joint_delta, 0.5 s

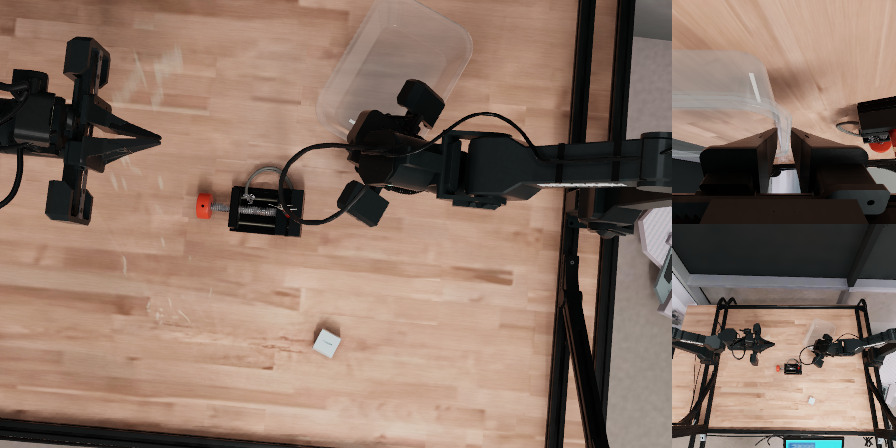R joints 0 81 31 -2 16 18, 326 -49 55, 60 -28 -75, 41 91 -1, 11. Camera 336 136 1054, 1 -7 -100, -100 -10 0

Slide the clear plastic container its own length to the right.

R455501498513472462489
